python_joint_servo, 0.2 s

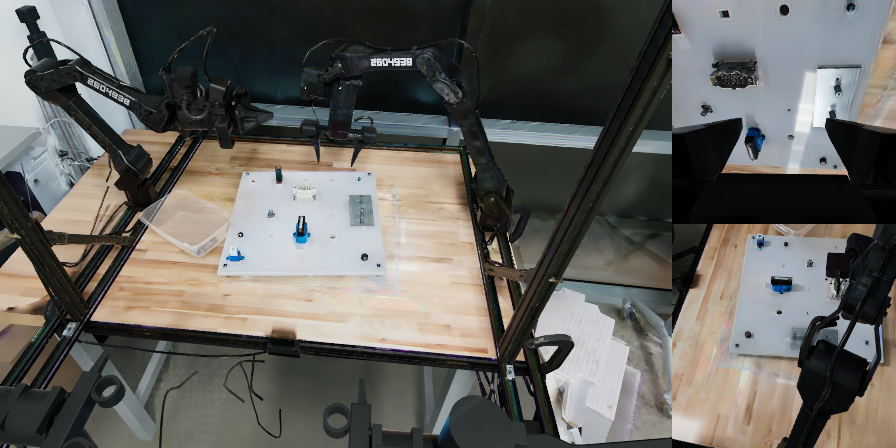R joints -16 119 110 -80 -17 -110, 402 -65 151, 9 27 -96, -99 -5 -10, 79. Camera 308 821 760, 8 -73 -68, -99 -11 0
arm.servo_j([-0.280, 2.084, 1.918, -1.393, -0.290, -1.914])
arm.gripper.move(0.079)

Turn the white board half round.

finish()
